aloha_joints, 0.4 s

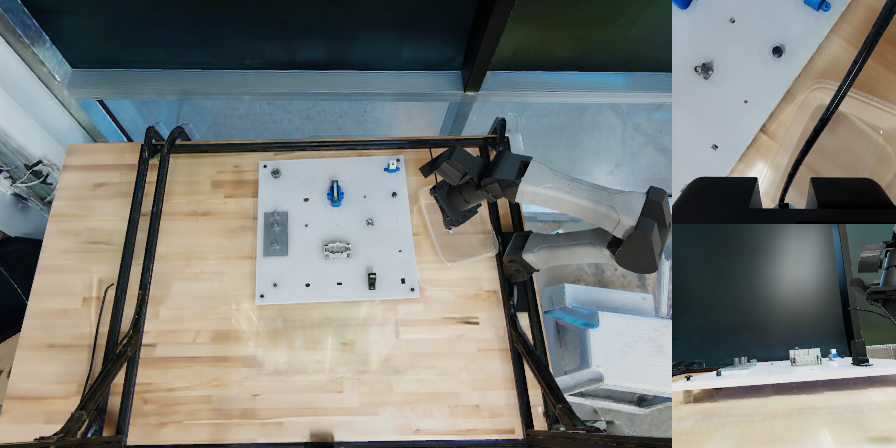R joints -31 61 49 -59 0 23, 169 -82 106, 28 -17 -95, -79 -60 -13, 6. Camera 423 319 1069, 0 -39 -92, -100 1 -1
[-0.545, 1.073, 0.855, -1.022, 0.000, 0.398, 0.08]

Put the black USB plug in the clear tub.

[-0.787, 1.200, 0.895, -1.090, -0.010, 0.382, 0.00]
